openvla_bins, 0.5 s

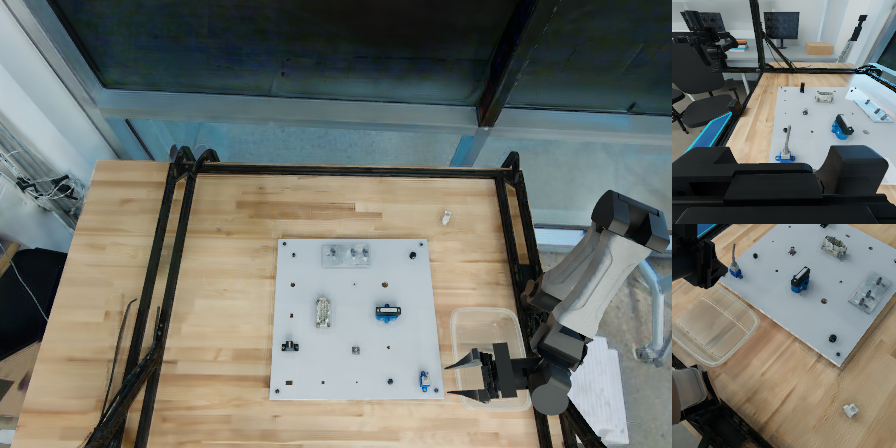R 241 326 898, -93 18 32, -3 -90 43, 43. Camera 1039, 2 -44 -90

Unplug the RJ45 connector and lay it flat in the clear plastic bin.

128 128 129 129 128 127 149
